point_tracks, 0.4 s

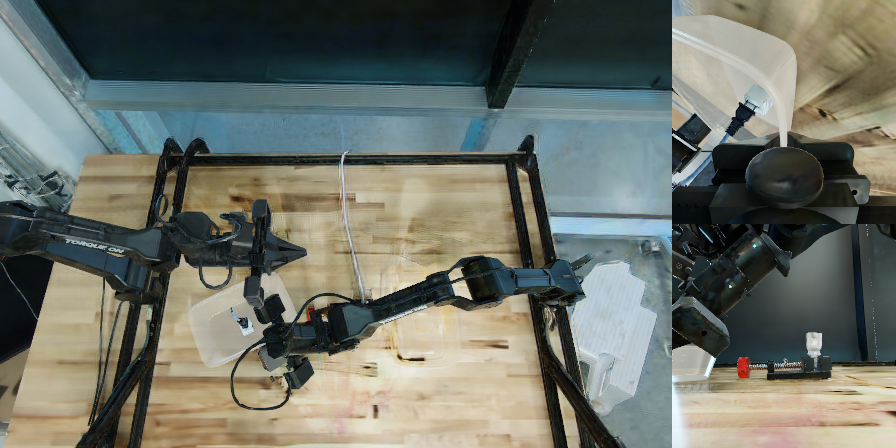R -155 252 972, -73 23 65, 39 91 12, 5. Camera 1038, -2 -42 -91
0: (301.2, 339.1, 0.894)
1: (260.4, 337.7, 0.970)
2: (265.4, 348.3, 0.973)

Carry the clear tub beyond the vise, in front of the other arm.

0: (301.1, 339.2, 0.895)
1: (258.0, 332.3, 0.970)
2: (267.7, 353.3, 0.976)
